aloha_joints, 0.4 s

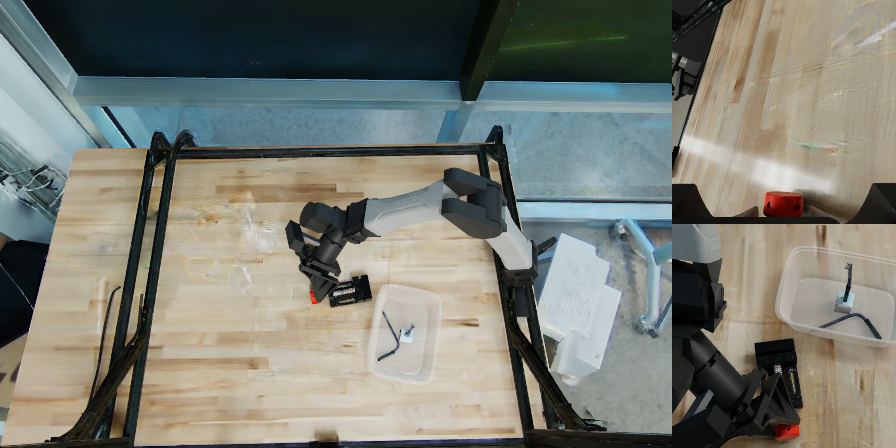R joints -10 125 81 -11 -43 5, 480 39 28, 53 60 -60, 19 -77 -61, 43. Camera 446 319 1074, -1 -40 -92, -100 1 0
[-0.170, 2.186, 1.421, -0.194, -0.755, 0.095, 0.58]

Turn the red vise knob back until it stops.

[-0.183, 2.210, 1.419, -0.144, -0.816, 0.151, 0.57]
